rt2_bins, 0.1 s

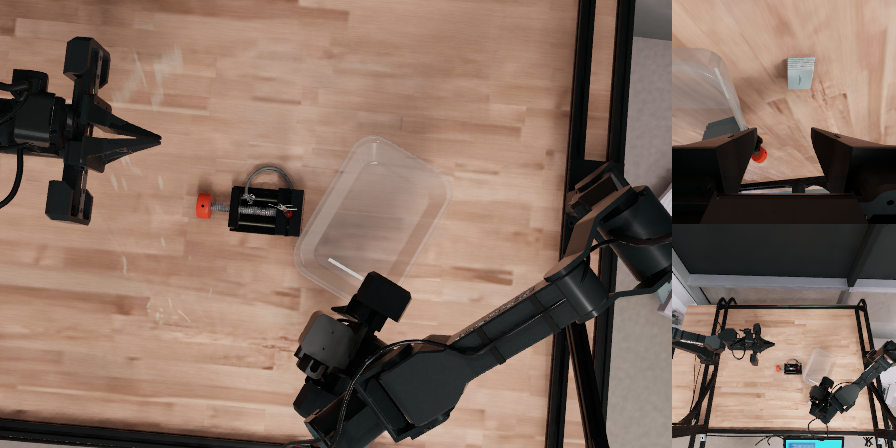R 343 201 88, 48 -22 -85, 42 91 0, 51. Camera 336 136 1054, 1 -7 -100, -100 -10 0

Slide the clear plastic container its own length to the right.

0 128 128 127 129 130 128 91
